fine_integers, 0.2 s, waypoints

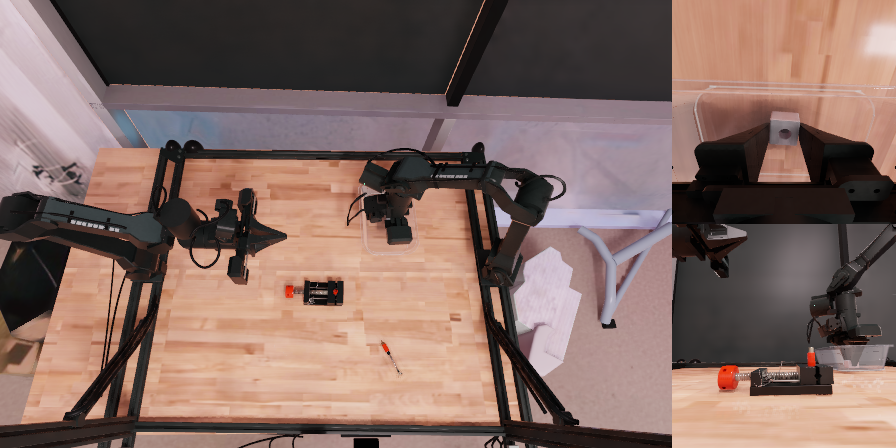R 266 -146 28, -2 0 -100, -6 100 0, 30. Camera 463 308 1017, -4 -41 -91, -100 0 5
26636,-14599,2826,954,-31193,28,2964

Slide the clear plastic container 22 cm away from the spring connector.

26672,-15544,2824,987,-31203,105,1038
